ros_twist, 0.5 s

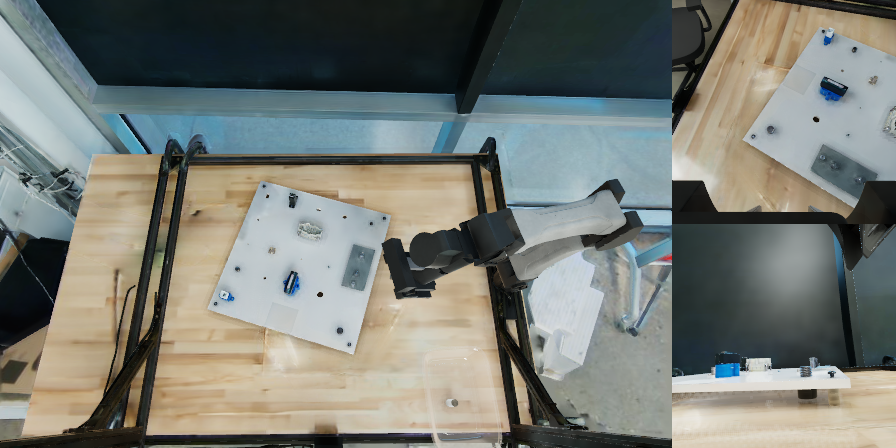R 312 70 224, 64 16 -75, 24 -97 0, 40. Camera 448 294 1081, -1 -39 -92, -100 0 1

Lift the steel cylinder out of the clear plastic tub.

twist: {linear: {x: -0.061, y: 0.114, z: -0.030}, angular: {x: -0.11, y: 0.30, z: 0.36}}
gripper: {position: 0.040}
